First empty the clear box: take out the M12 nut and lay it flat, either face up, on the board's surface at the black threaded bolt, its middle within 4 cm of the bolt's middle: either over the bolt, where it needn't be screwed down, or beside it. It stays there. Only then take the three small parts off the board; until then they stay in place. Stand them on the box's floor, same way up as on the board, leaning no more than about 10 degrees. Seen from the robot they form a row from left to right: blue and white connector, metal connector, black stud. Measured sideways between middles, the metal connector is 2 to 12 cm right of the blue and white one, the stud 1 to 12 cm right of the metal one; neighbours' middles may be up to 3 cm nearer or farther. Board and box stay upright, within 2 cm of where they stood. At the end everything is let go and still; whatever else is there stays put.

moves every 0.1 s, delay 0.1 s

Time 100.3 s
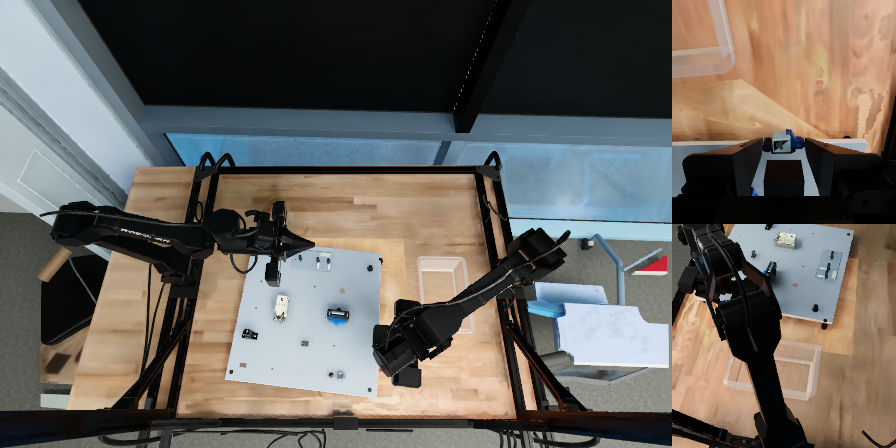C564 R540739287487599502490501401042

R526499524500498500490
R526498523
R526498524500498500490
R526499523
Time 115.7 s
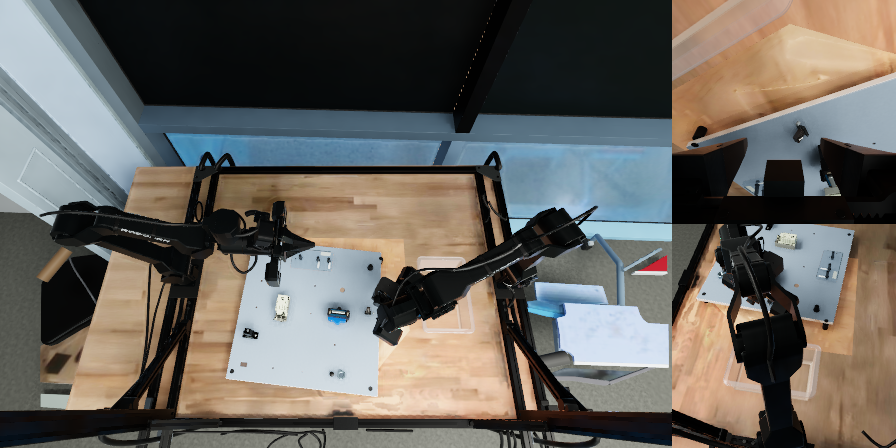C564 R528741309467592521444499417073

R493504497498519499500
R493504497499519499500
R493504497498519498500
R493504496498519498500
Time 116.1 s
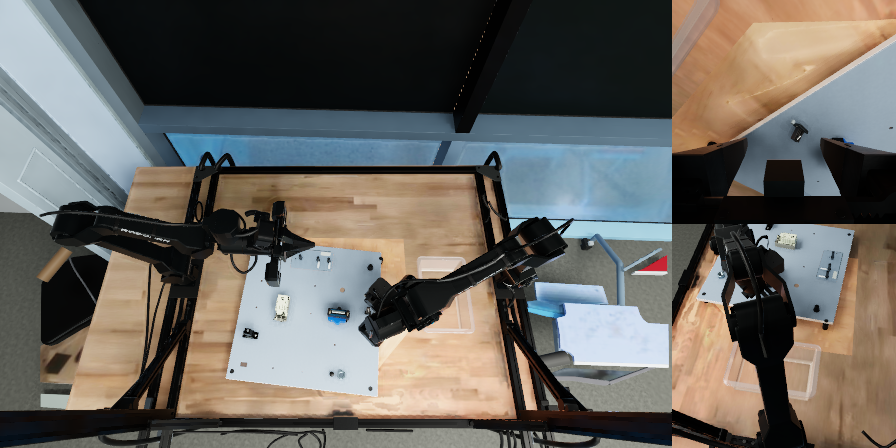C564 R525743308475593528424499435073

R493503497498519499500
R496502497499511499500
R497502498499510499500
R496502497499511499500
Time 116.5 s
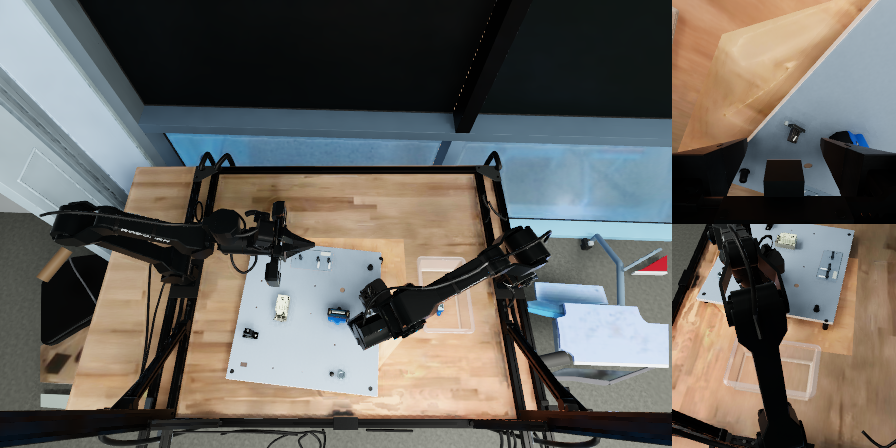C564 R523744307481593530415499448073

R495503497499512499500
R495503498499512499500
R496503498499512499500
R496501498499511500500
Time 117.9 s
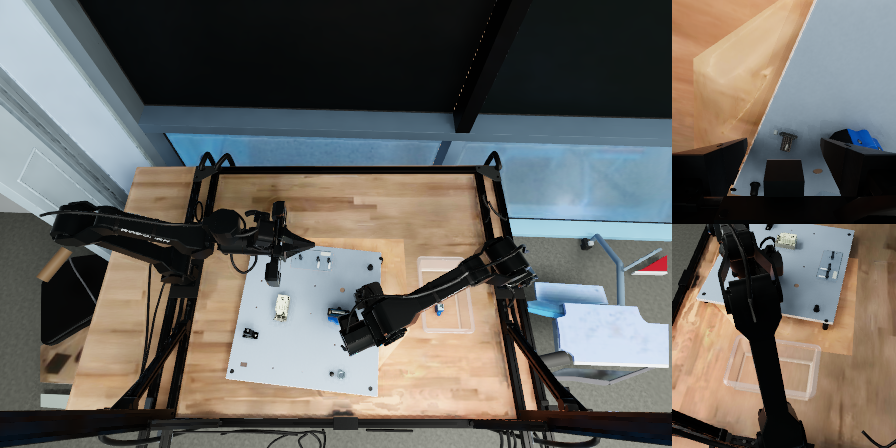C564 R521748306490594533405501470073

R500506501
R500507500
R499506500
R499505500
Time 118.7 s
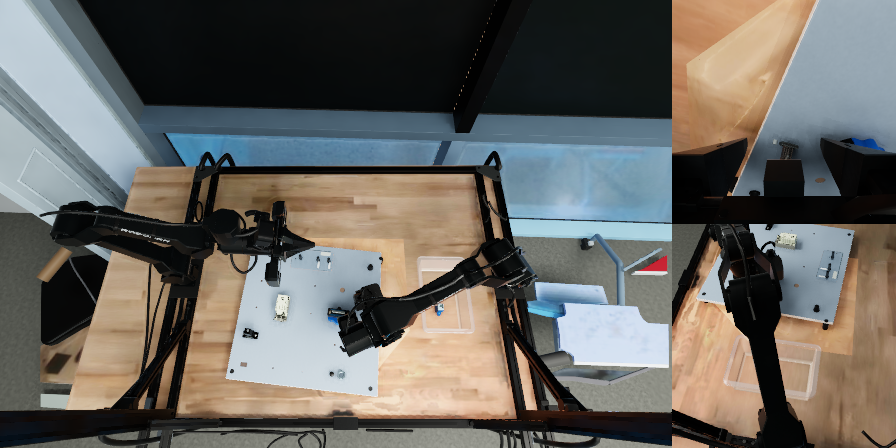C564 R521751306491594533404501470073

hold
R500500500500500500460
R500500499499500500460
R500500500499500500460
R500500500500500500460
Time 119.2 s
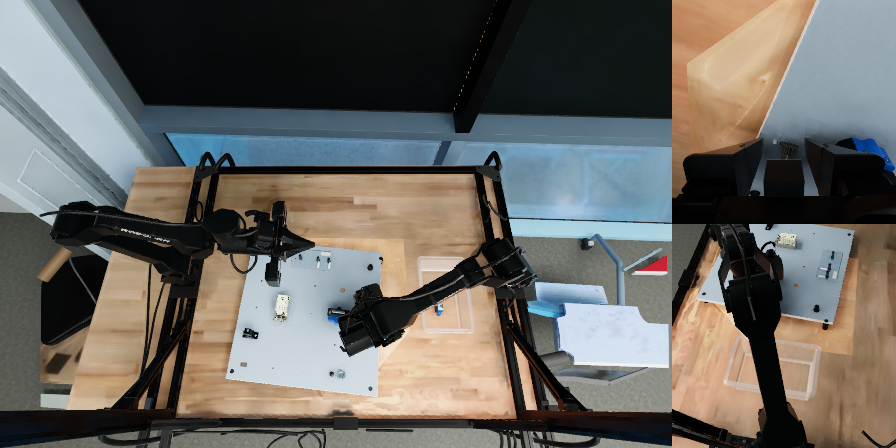C564 R521751306491594533404501470027

R500500500500500500471
R500500500500500500476
R499500501500500500495
hold
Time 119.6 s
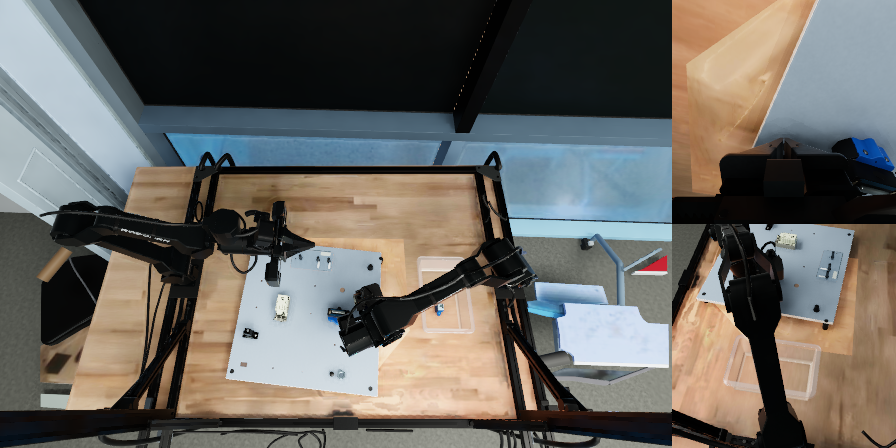C564 R521751306491594533404501470000

hold
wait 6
R499489504503494504500
R498478509505489507500
R496482509506485509500
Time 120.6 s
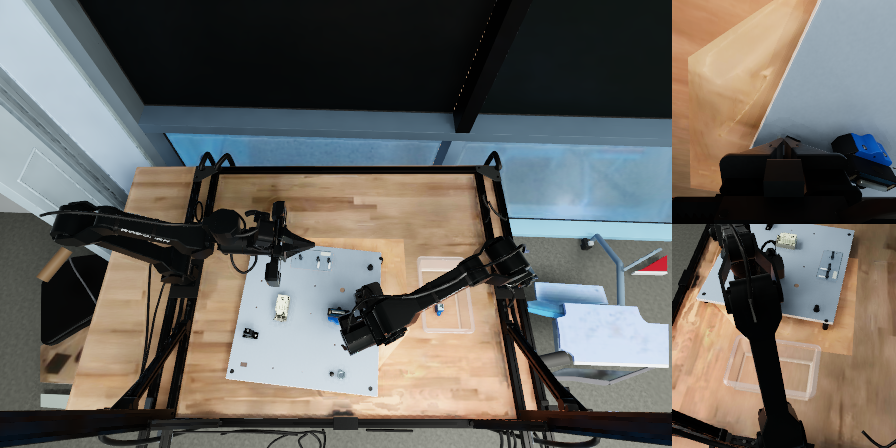C564 R521747308484592535407498463000

R497493507507485510500
R497500506508484510500
R496500507508484510500
R495500509507484510500
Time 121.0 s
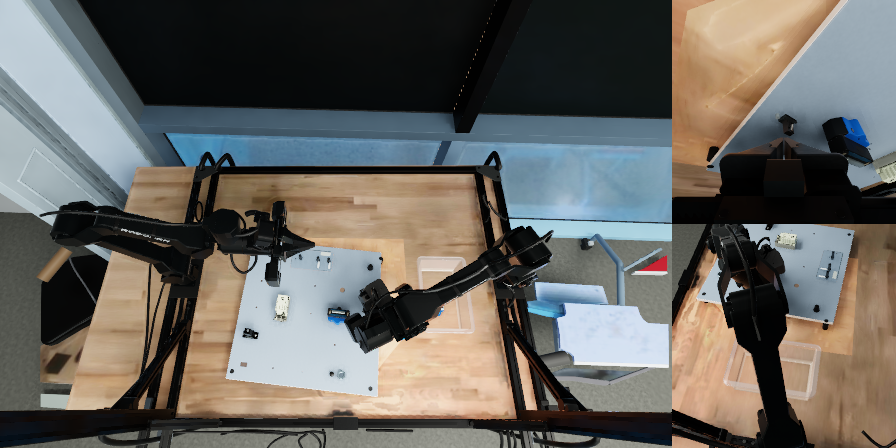C564 R519745311461584537421490440000

R495500510507484510500
R495499510507484510500
R495499509507484510500
R495499509507484510500
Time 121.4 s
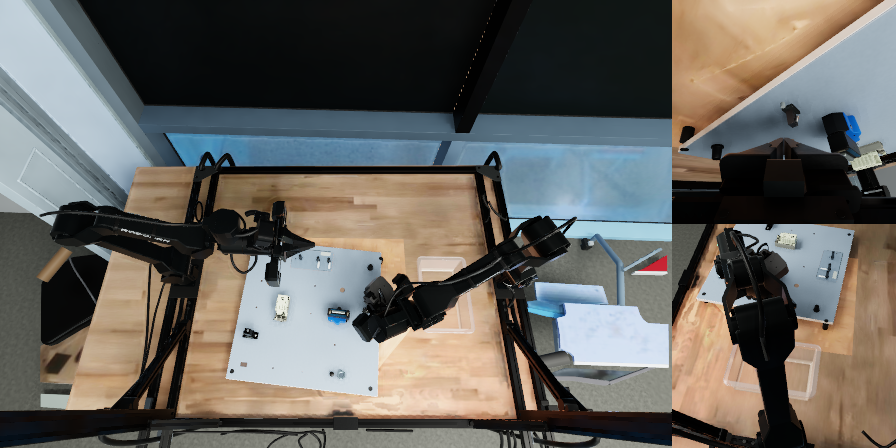C564 R517745314444576534436487424000

R495500509508484510500
R495500509508483511500
R495500509507484510500
R496500510507484510500
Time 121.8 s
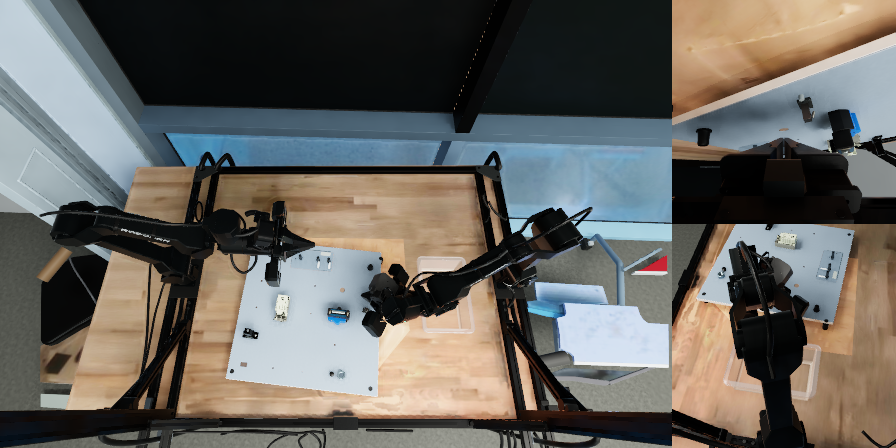C564 R515745318426562525460489409000

R496500509507484510500
R496500509507484510500
R496500509507484510500
R496501507508483510500
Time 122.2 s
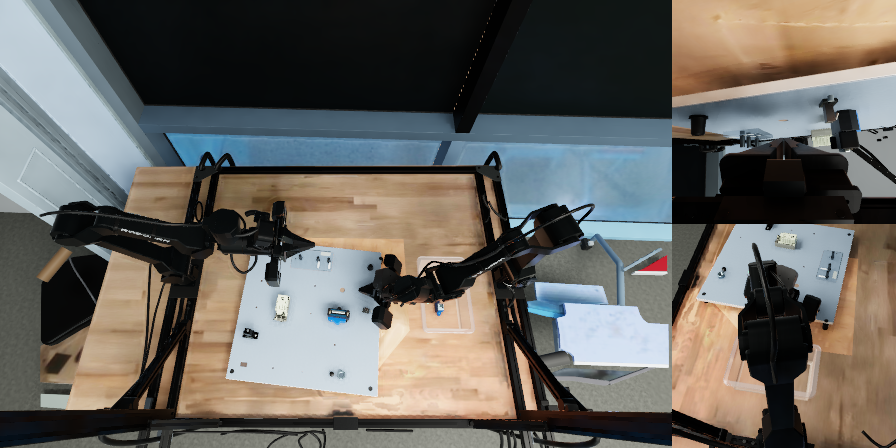C564 R513744322414549512483494402000

R497502506508483510500
R498506505506487507500
R498508505503492504500
R498508504502495503500
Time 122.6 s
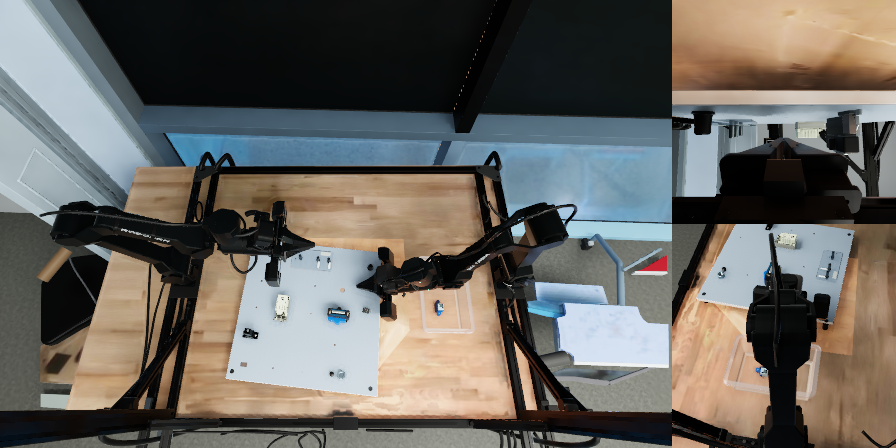C564 R512746324409541501499500400000

R500505503501497502500
R501505501
R501506500
R500506500
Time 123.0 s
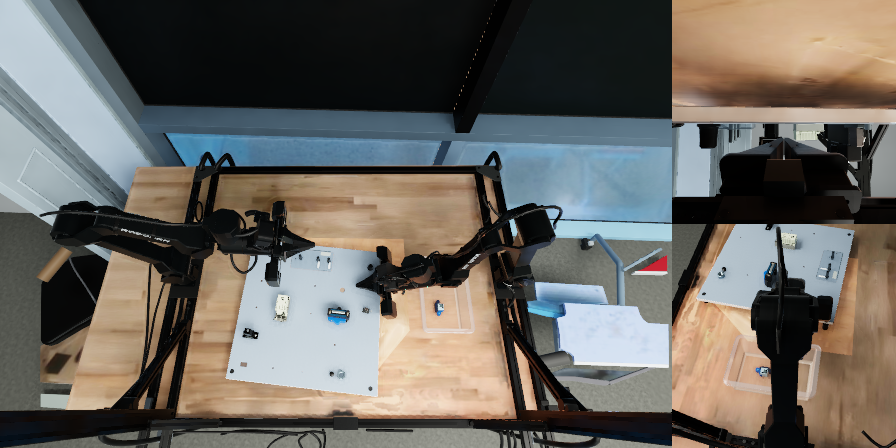C564 R512748324408539499501501400000

R500507500
R500507500
R500504500
R501503500
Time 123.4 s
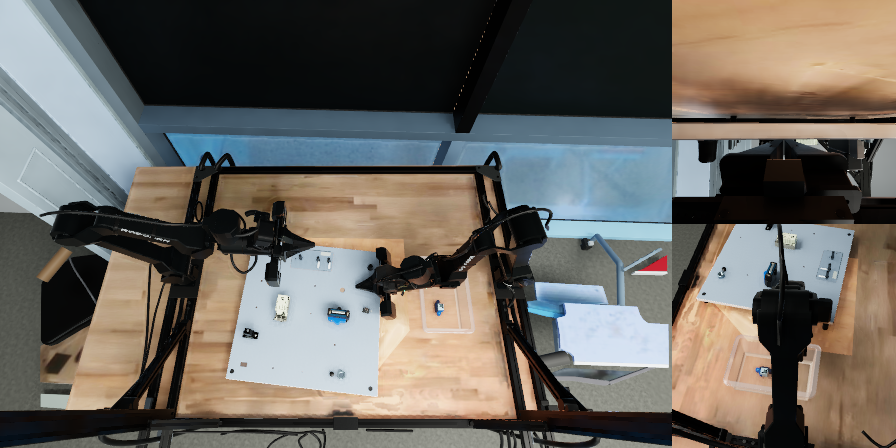C564 R512750324408539499501501400000

hold
hold
R500500498
R500500495
R500500495
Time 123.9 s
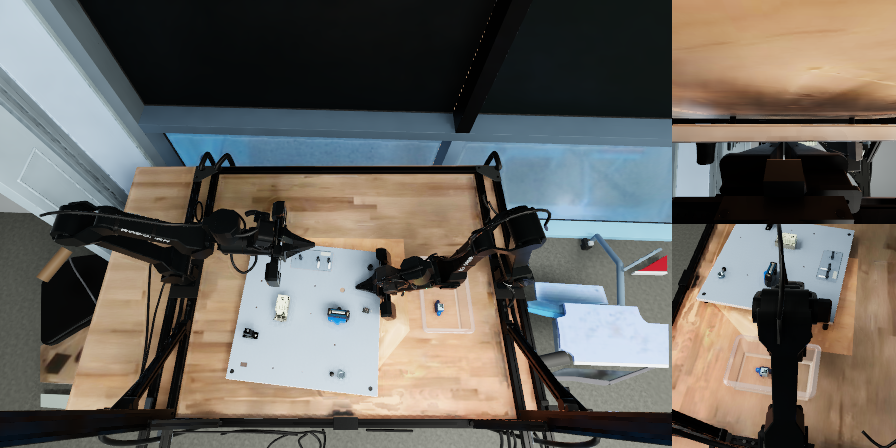C564 R512750323408539499501501400000

R499499495
R499500495
R499500495
R500500494
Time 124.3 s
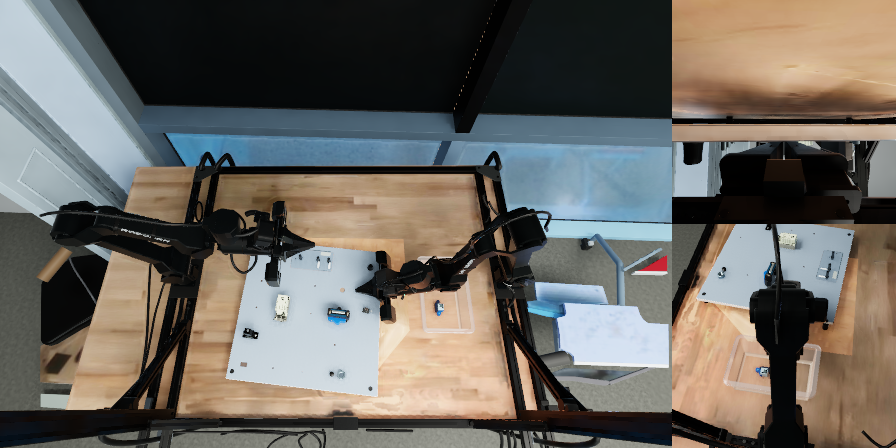C564 R511750321408539499501501400000

R500500494500499499500
R499500494
R499500495
R499499495
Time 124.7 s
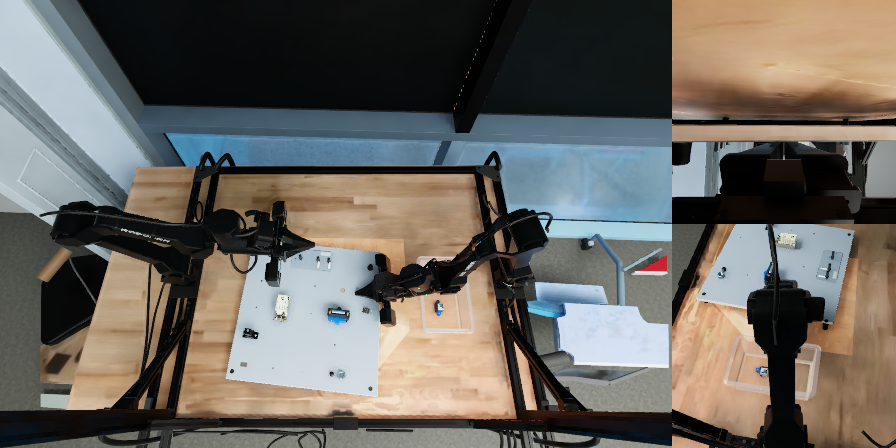C564 R511750319408540498502501400000

R499500495
R499500494
R499499494500499501500
R499499495
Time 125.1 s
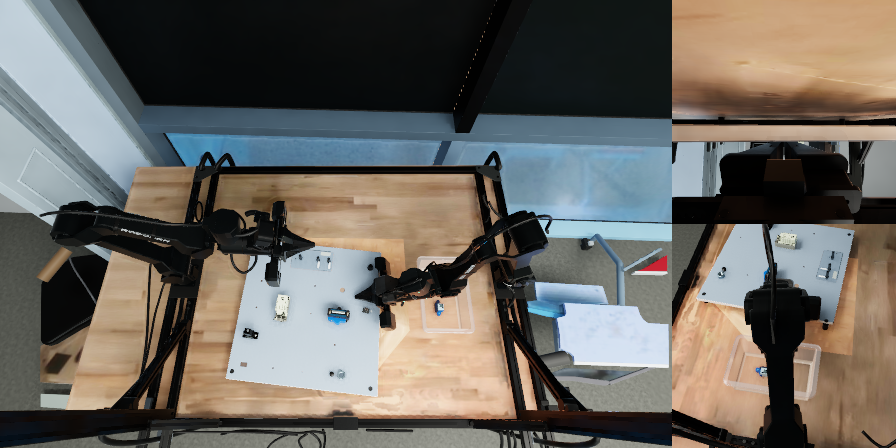C564 R511750317408540498503501400000

R500500494
R500500494
R500500494
R499500494
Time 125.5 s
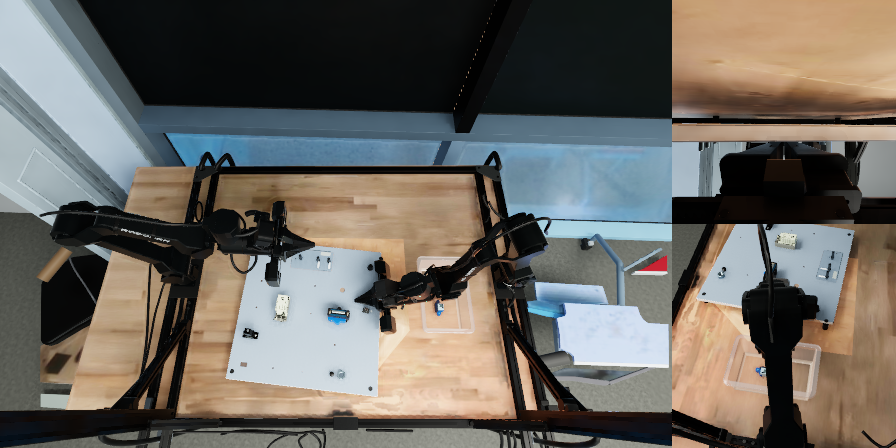C564 R511750314408539497503501400000

R499500495
R500501494500499499500
R499500494
R499499493
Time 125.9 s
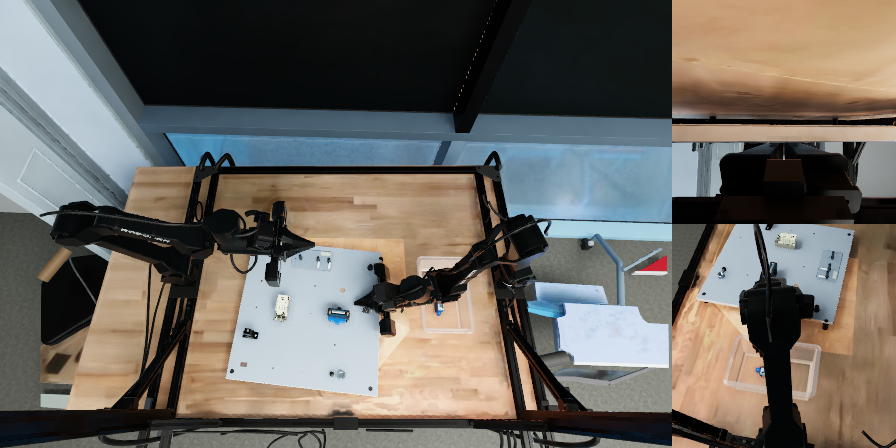C564 R510750312408540497504501400000

R499498493
R499500495
R499499495500499501500
R500500495
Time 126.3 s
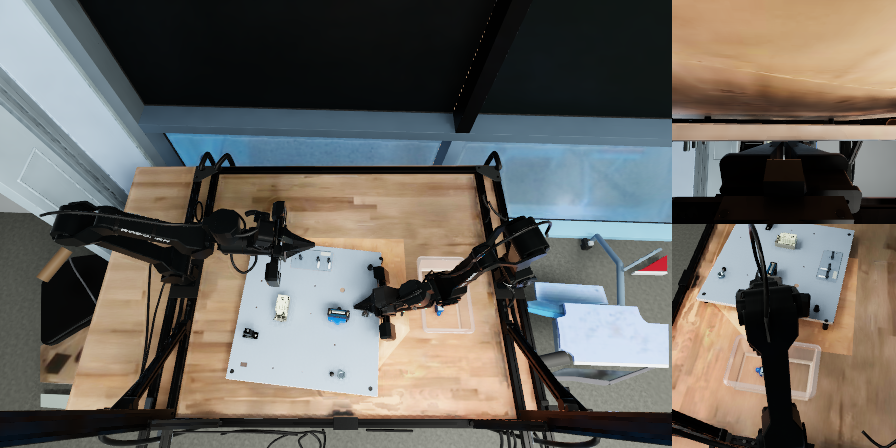C564 R510750310408540496505501400000

R500500494
R499500494
R499500495
R499499494
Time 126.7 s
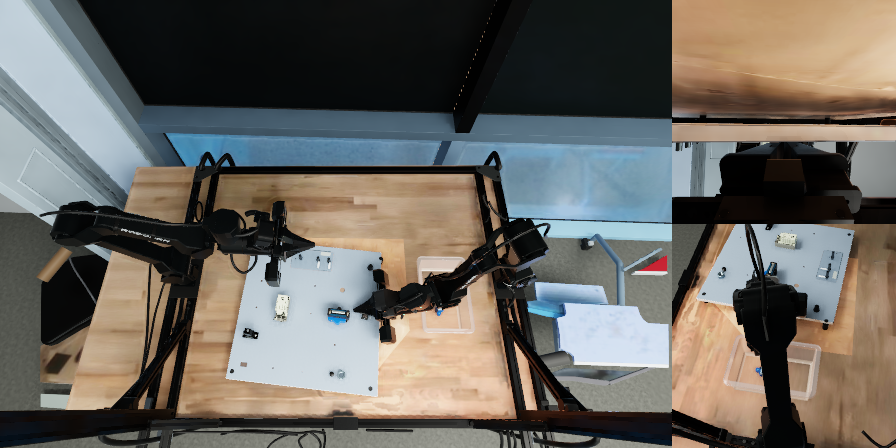C564 R510750308408539496505501400000

R499499494499499500500
R499499494
R499500494
R500500494
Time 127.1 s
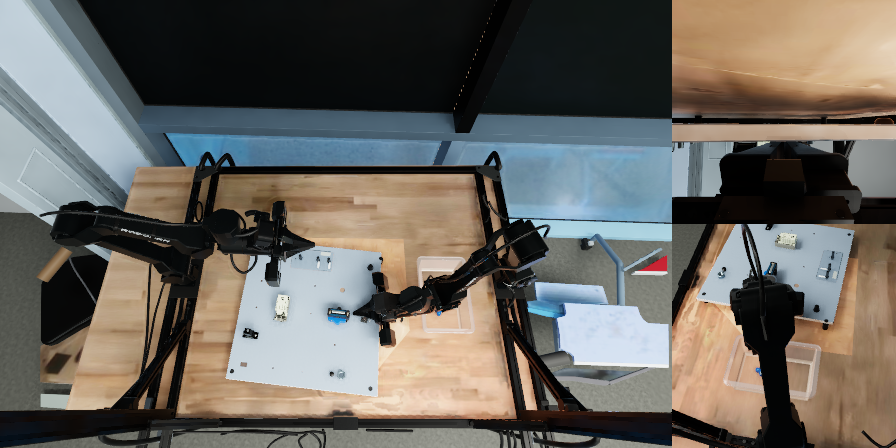C564 R509750305408539494506501400000

R499499495
R499500495500499500500
R499499494
R499499494
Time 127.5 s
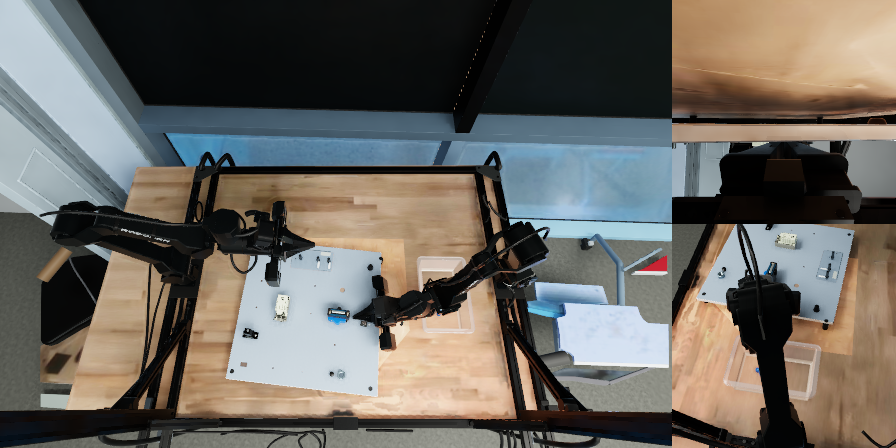C564 R509750303408539494507501400000

R500500494
R499500494
R498500495
R498499494500499500500
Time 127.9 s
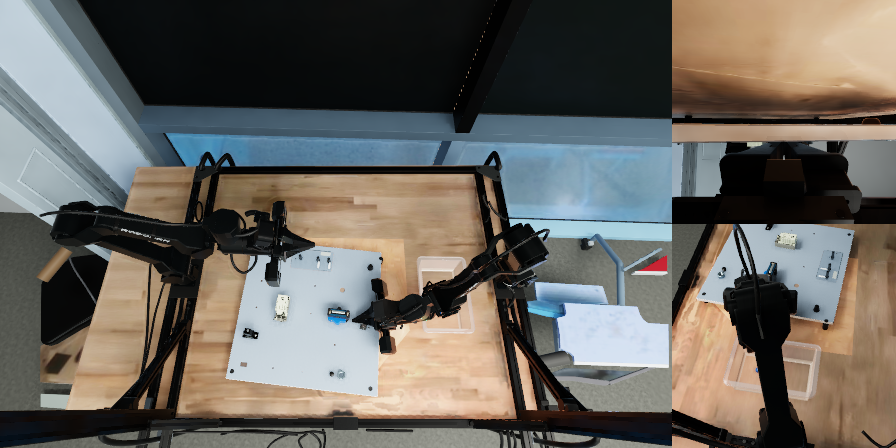C564 R509750301408539494507501400000

R499500494
R499500495
R499500495
R499500494500499500500
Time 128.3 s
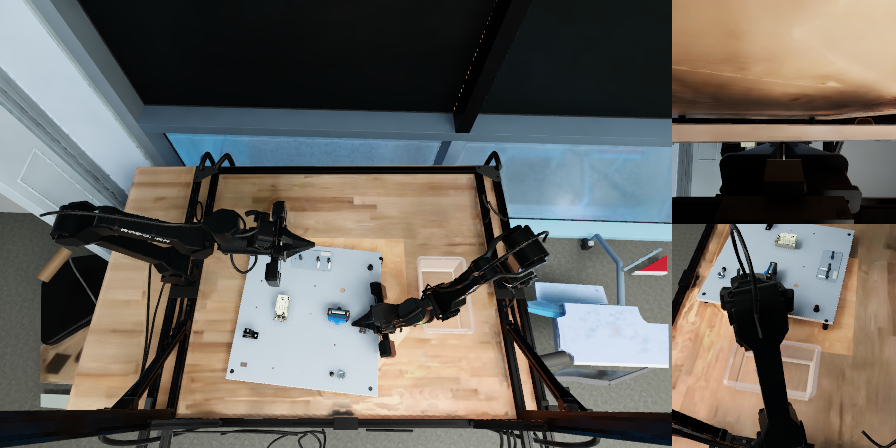C564 R508750299408539492509501400000

R499501494
R498500494500499500500
R498500494
R498499494
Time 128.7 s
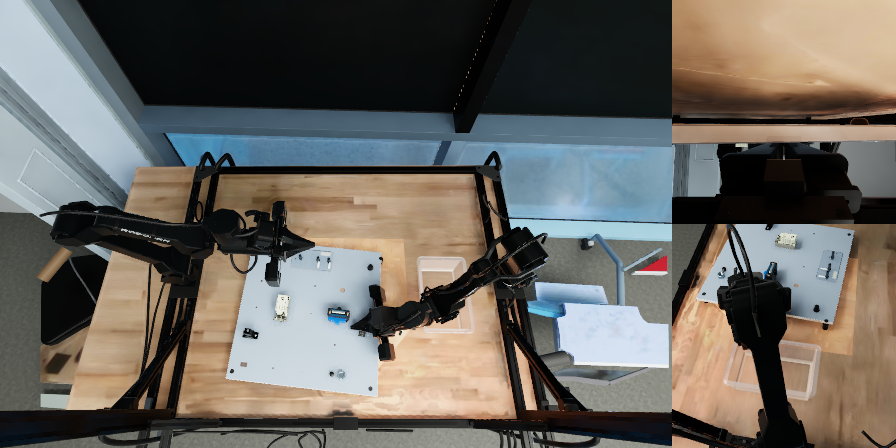C564 R507750296409539491510501400000

R498500495500499500500
R498500495
R498499494500498500500
R499500495
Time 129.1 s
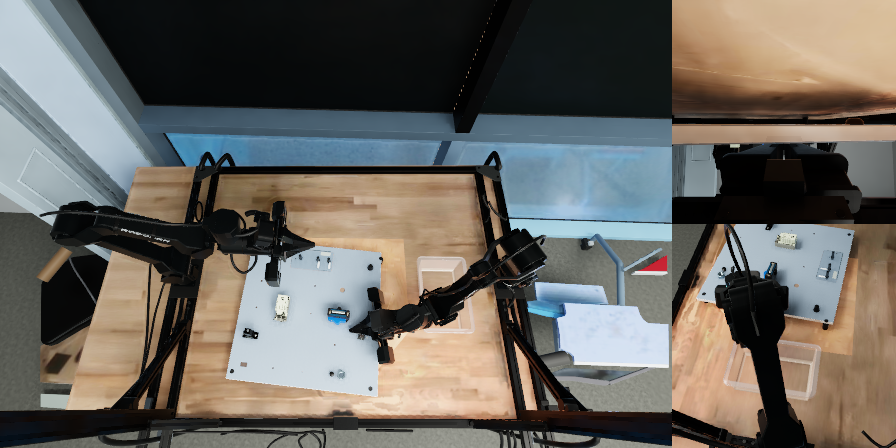C564 R507750294409539490511501401000

R499500494
R499500494
R498500494500499500500
R498500494
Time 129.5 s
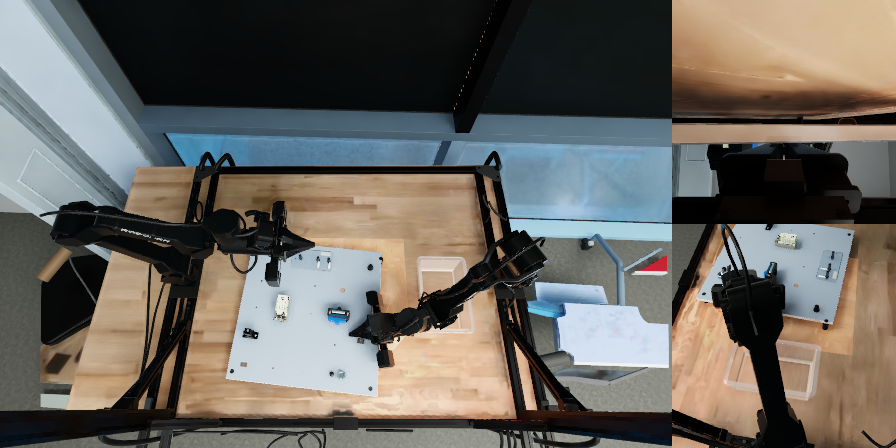C564 R506750292409539489512501401000

R498499494
R499499494500499500500
R499500495
R499500494500498500500
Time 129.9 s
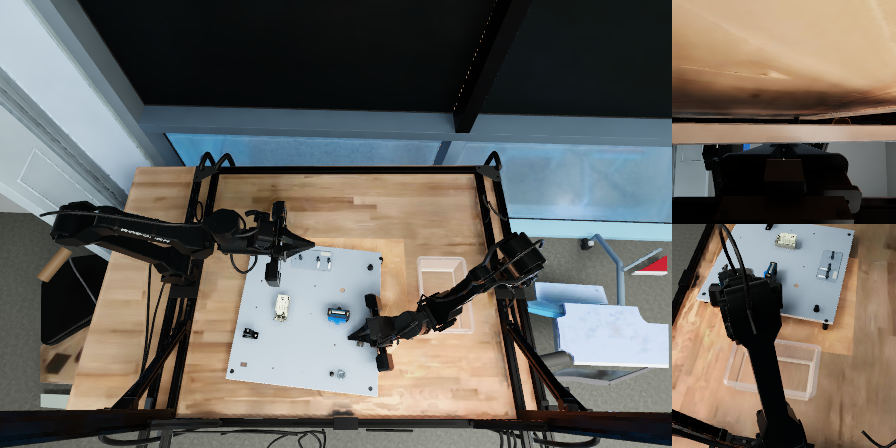C564 R505750290409540488513501401000

R498499494
R499499494
R499499494
R499500494500499500500
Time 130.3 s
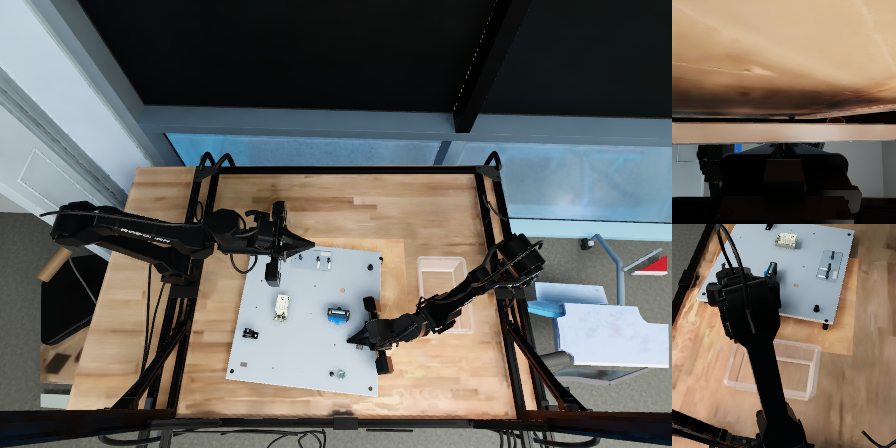C564 R505750287409539487515501401000

R499500494
R499500494
R499500495500499500500
R499501495
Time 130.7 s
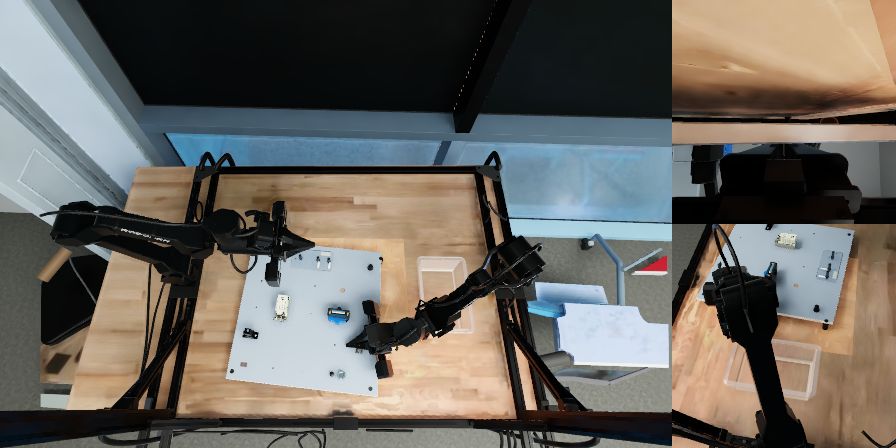C564 R505750285409540486516501401000

R499500494
R499500494500499500500
R499500494
R500500495500499500500
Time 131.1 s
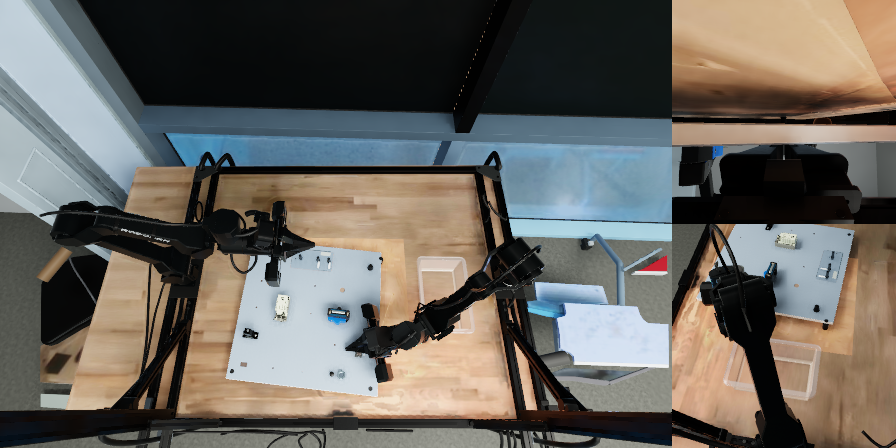C564 R504750283409540484518501402000

R500499497
hold
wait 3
R500494504500500498500
R501487509499501497500
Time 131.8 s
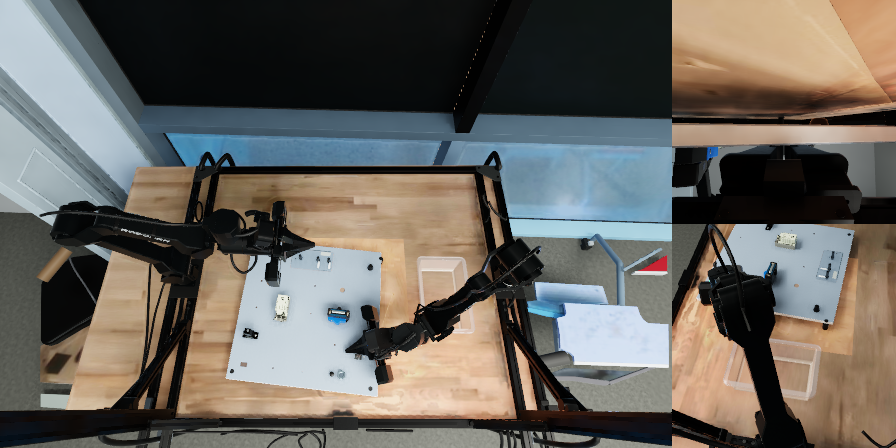C564 R504748284410541484518501402000

R501483506499504491500
R502484501499506486500
R504488497500507483500
R504493497500507483500
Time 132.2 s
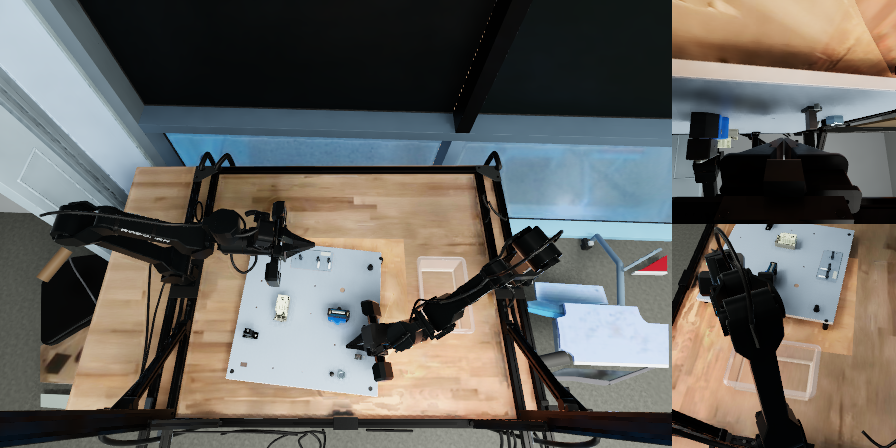C564 R505743284419557491509497400000

R504497498500507482500
R504499498500507482500
R505499497500507483500
R506500497500507483500
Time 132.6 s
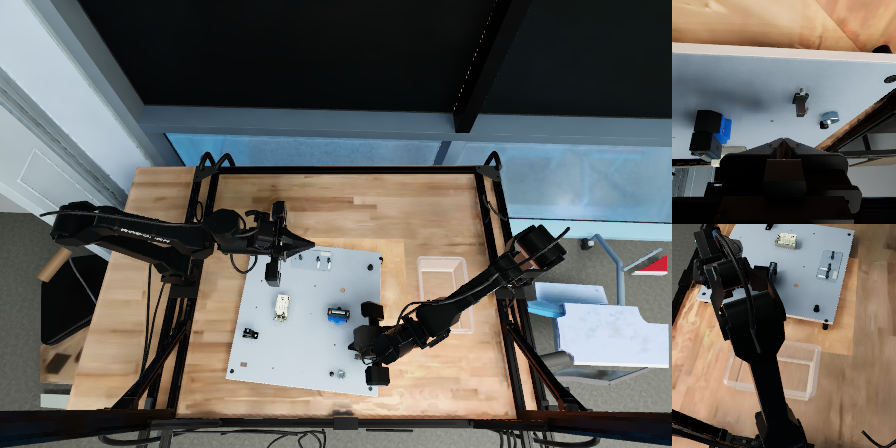C564 R506743283432573497499496400000

R506501497499507483500
R506502497499507483500
R506501496500507483500
R507502496500507482500
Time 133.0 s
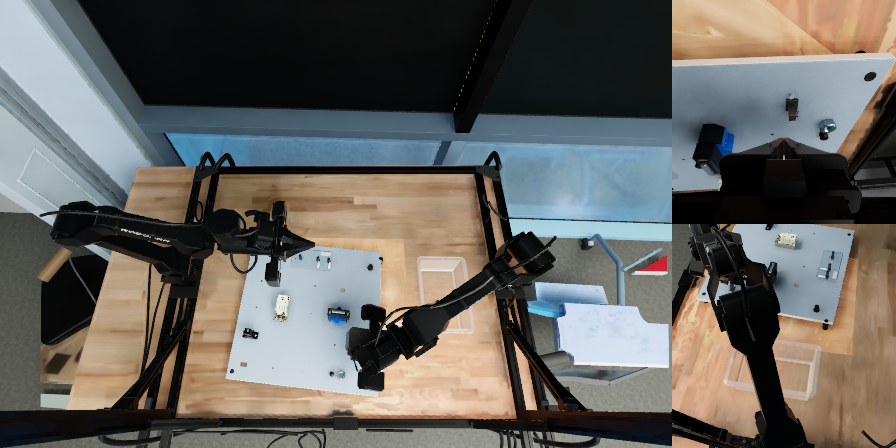C564 R509743282454589503487496401000

R504501498500505489500
R504501498500505490500
R505501497500506487500
R504499498500504490500
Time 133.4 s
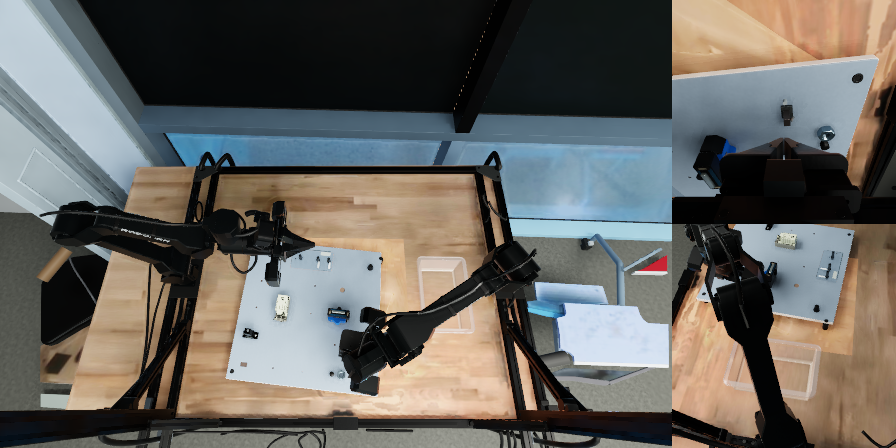C564 R511744281470595505478499402000

R505501498500504490500
R504501497500505488500
R504500498499504491500
R502500500500501496500
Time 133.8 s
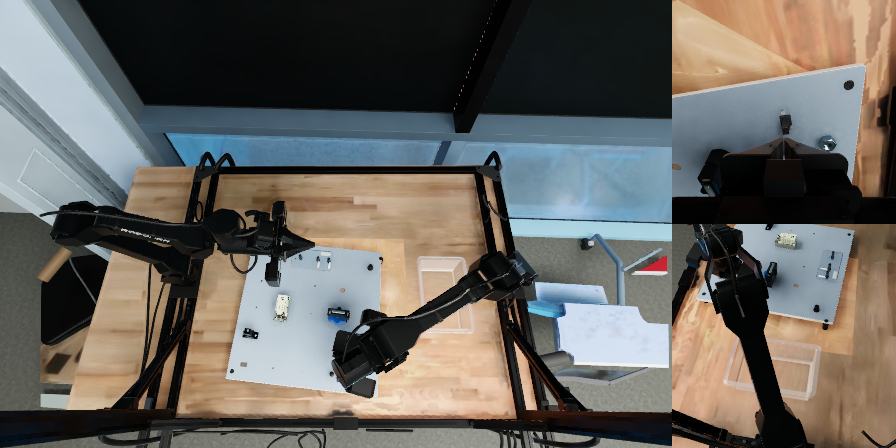C564 R513744280482598506472501404000

hold
hold
hold
hold
